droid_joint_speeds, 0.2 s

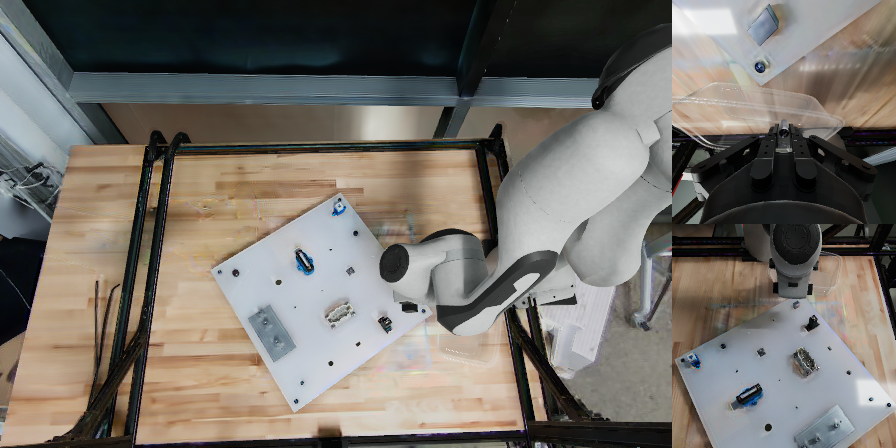R joints 11 -3 6 -168 15 128 -38, 149 82 60, -60 2 -80, -5 -100 1, 15. Camera 468 318 1062, -3 -40 -92, -100 3 2

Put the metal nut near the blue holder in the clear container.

[0.00, -0.03, 0.00, -0.01, 0.02, 0.00, 0.00, 0.57]
